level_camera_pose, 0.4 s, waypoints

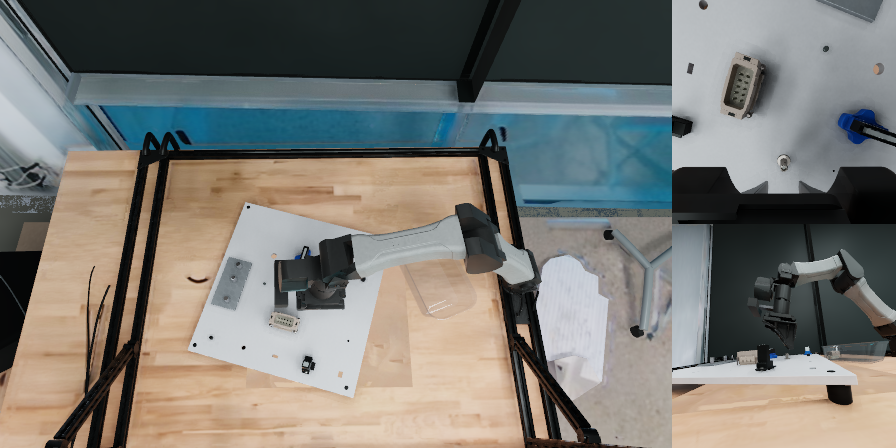R 8 985 253, -18 98 -1, -7 -1 100, 36. Camera 1057, 1 92 40, 100 -1 0
R502746313482598499493499600036

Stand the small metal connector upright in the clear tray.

R499752314479598499493500600037
